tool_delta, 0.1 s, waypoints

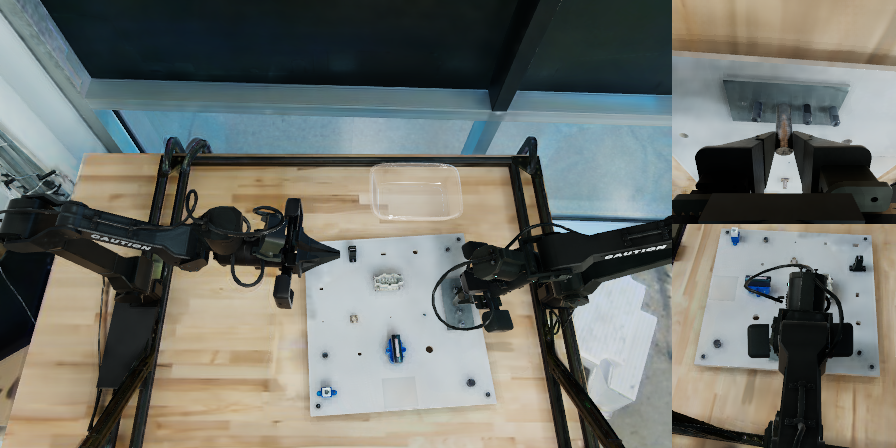R 271 965 289, -48 87 -6, 14 1 -99, 15. Camera 1042, 0 90 43, 100 0 0

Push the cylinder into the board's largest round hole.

R490500483501500501485
